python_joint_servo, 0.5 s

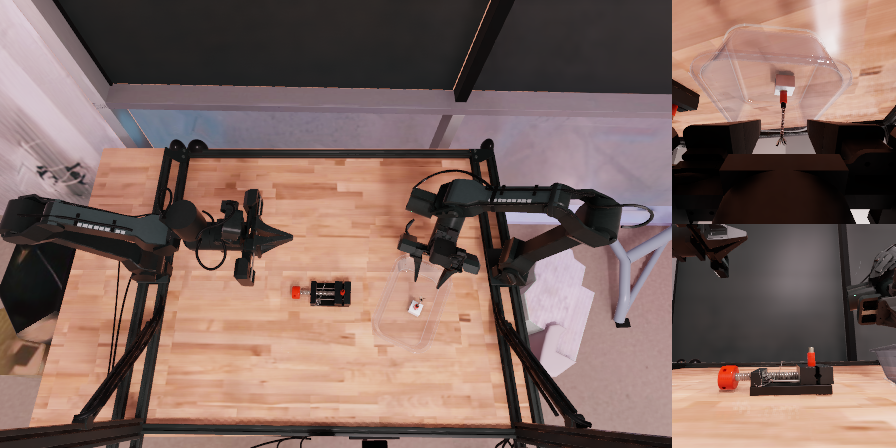R joints -24 81 43 -59 -48 -98, 224 39 93, 24 71 -67, -95 32 0, 50. Camera 468 303 1025, -3 -40 -92, -100 0 3
arm.servo_j([-0.423, 1.410, 0.753, -1.024, -0.836, -1.719])
arm.gripper.move(0.050)

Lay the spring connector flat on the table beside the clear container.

arm.servo_j([-0.350, 1.473, 0.775, -1.005, -0.800, -1.721])
arm.gripper.move(0.049)
